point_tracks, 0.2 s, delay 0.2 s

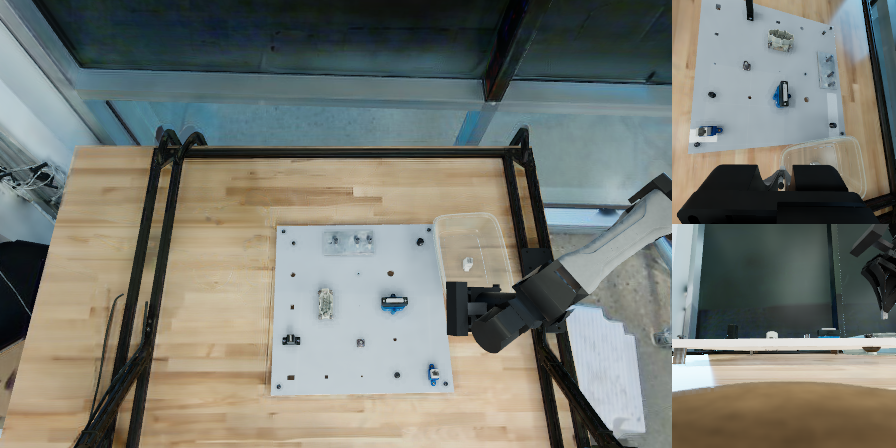R 270 166 930, -46 11 88, 2 -99 14, 7. Camera 1040, 1 -40 -92
0: (516.2, 308.5, 0.825)
1: (468.6, 312.1, 0.928)
2: (468.4, 298.8, 0.932)

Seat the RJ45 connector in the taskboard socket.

0: (505.5, 346.7, 0.786)
1: (457.6, 343.4, 0.891)
2: (457.1, 333.0, 0.893)
